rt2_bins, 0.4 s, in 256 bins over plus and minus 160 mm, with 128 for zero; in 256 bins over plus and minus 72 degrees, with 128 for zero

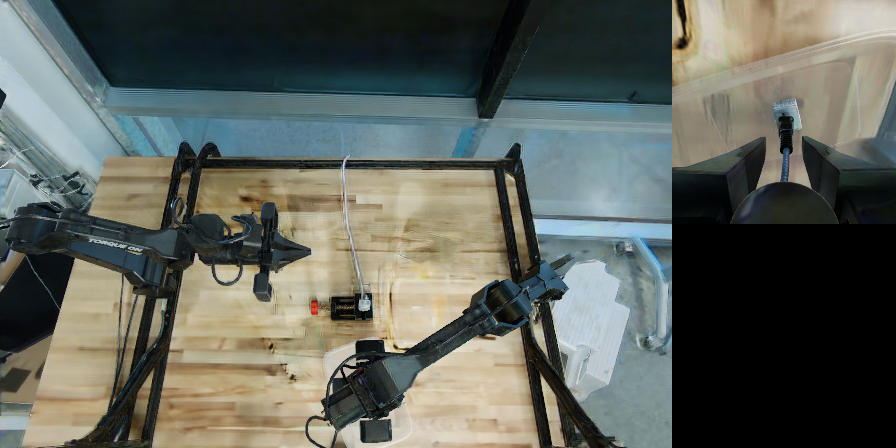R 407 242 68, 3 0 -100, -5 100 0, 30. Camera 474 301 1034, 1 -42 -91, -100 -2 -1

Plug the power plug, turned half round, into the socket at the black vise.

0 129 128 128 128 129 128 255
